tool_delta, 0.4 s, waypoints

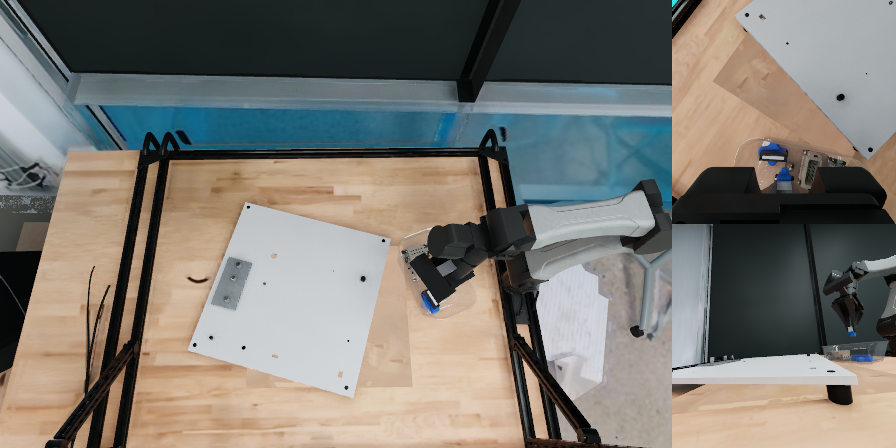R 242 941 281, -37 91 -21, -54 -3 84, 14. Camera 1057, 1 92 40, 100 -1 0

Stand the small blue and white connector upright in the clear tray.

R464458522509498488493
